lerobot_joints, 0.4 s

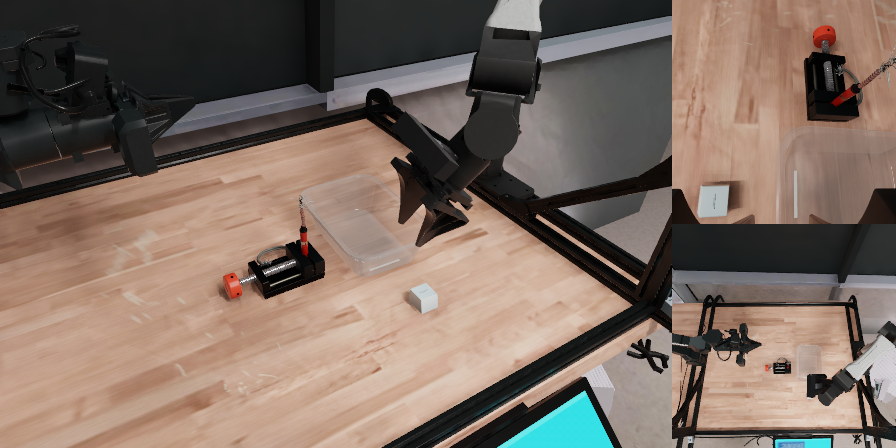R joints 41 91 59 -35 34 31, 288 151 93, 61 -22 -76, -2 -97 25, 42. Camera 694 614 541, -41 -69 -59, -86 50 1
{"j1.pos": 41.3, "j2.pos": 91.2, "j3.pos": 59.0, "j4.pos": -35.5, "j5.pos": 34.2, "j6.pos": 30.7, "grip.pos": 57}

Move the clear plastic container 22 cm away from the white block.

{"j1.pos": 39.1, "j2.pos": 94.7, "j3.pos": 53.5, "j4.pos": -25.1, "j5.pos": 33.1, "j6.pos": 28.3, "grip.pos": 60}
